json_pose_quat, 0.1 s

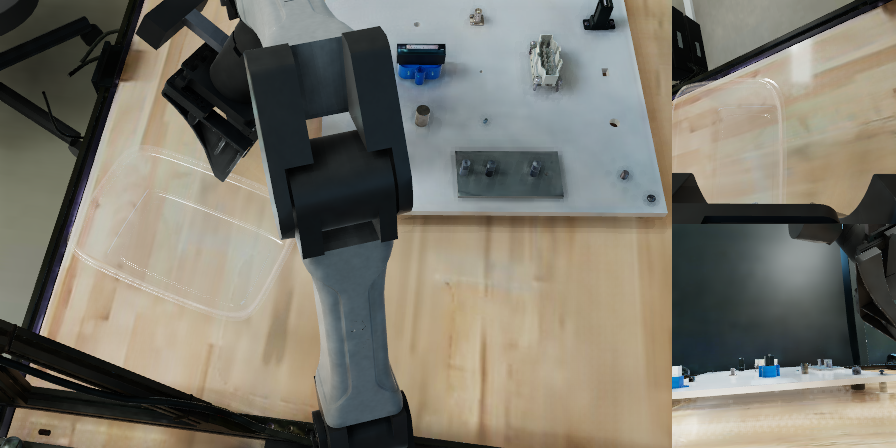R 291 178 78, -19 48 -86, 91 -25 -34, 45. Camera -192 1 843, 48 7 -87, 14 -99 0
{"arm": {"position": [0.291, 0.178, 0.078], "rotation": [0.260, -0.787, -0.555, -0.066], "gripper": 0.045}}

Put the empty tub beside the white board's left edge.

{"arm": {"position": [0.286, 0.185, 0.059], "rotation": [0.261, -0.794, -0.546, -0.059], "gripper": 0.034}}
